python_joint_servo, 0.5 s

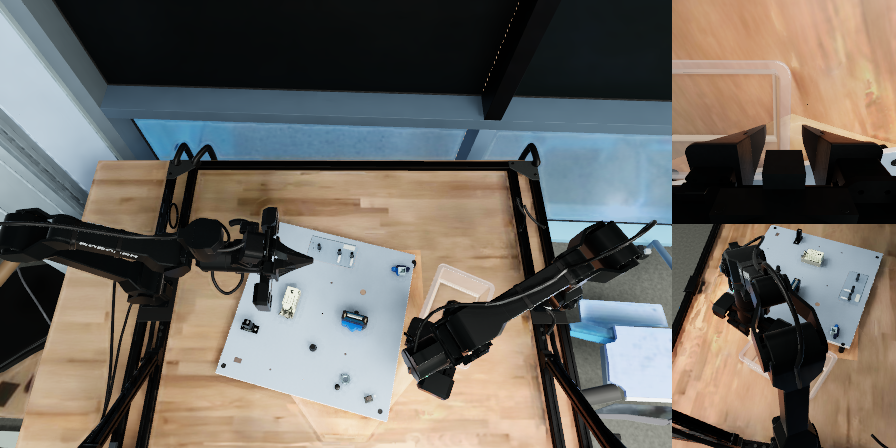R joints 28 99 67 -59 0 52, 262 141 73, 0 -1 -100, 40 92 -1, 35. Camera 470 309 1046, 2 -43 -90, -100 -2 -1
arm.servo_j([0.495, 1.723, 1.178, -1.034, 0.008, 0.903])
arm.gripper.move(0.035)

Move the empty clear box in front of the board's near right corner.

arm.servo_j([0.495, 1.741, 1.138, -0.975, 0.008, 0.903])
arm.gripper.move(0.000)
